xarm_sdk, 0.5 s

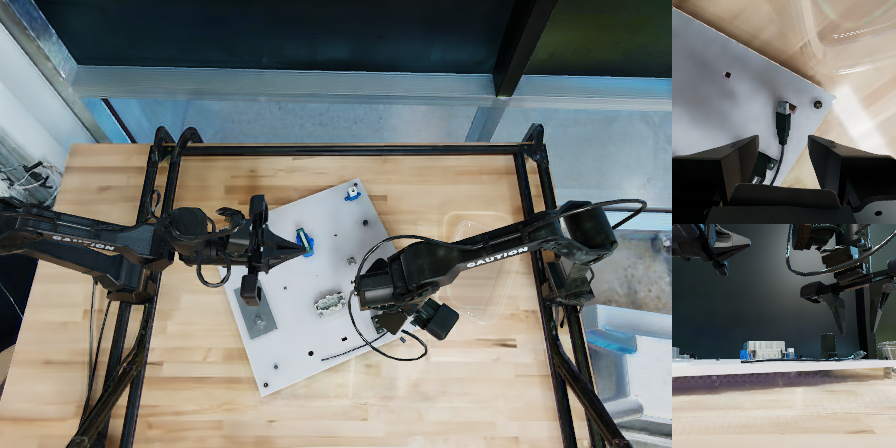R 340 47 84, -1 0 -100, -77 64 1, 44. Camera 476 293 1029, 0 -42 -91, -100 1 -1
arm.set_servo_cartesian([340.1, 46.5, 84.2, 179.5, -0.7, -129.7])
arm.set_gripper_position(464)

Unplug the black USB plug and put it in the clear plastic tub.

arm.set_servo_cartesian([338.0, 46.9, 55.4, 179.6, -0.6, -129.7])
arm.set_gripper_position(470)
